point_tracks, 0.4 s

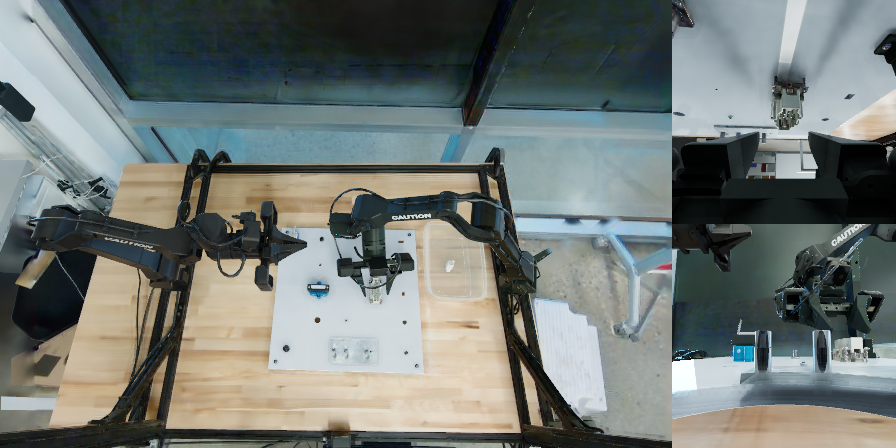R 101 169 965, 8 95 30, 100 -9 2, 54. Camera 1027, -2 -42 -91
0: (373.8, 246.5, 0.929)
1: (361.6, 292.1, 0.964)
2: (390.4, 289.5, 0.966)

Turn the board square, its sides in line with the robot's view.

0: (377.8, 233.5, 0.890)
1: (365.0, 281.4, 0.926)
2: (395.3, 278.5, 0.927)
